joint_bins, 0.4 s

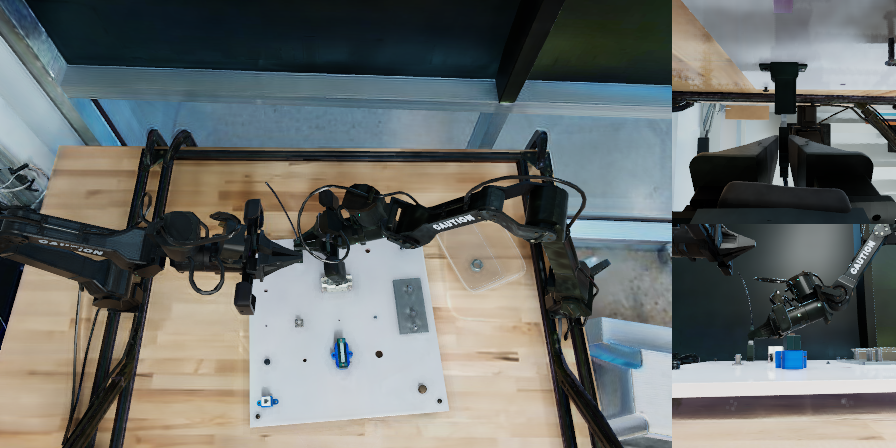R joints -17 120 66 32 -19 -9, 548 -109 95, 92 6 -38, -7 100 -1, 7. Camera 480 297 1044, -1 -43 -90, -100 1 1

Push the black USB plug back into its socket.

128 128 128 129 128 126 0
